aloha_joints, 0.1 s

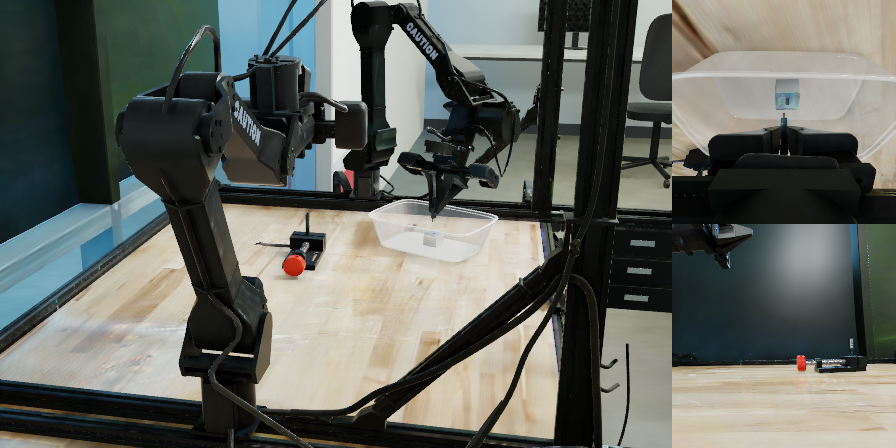R joints 56 88 49 -46 33 80, 218 161 70, 49 -25 -84, 43 90 -2, 6. Camera 1664 246 489, -94 -17 -30, -18 98 0
[0.984, 1.543, 0.847, -0.804, 0.575, 1.396, 0.07]

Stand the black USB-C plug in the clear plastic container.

[0.983, 1.556, 0.834, -0.779, 0.574, 1.395, 0.00]
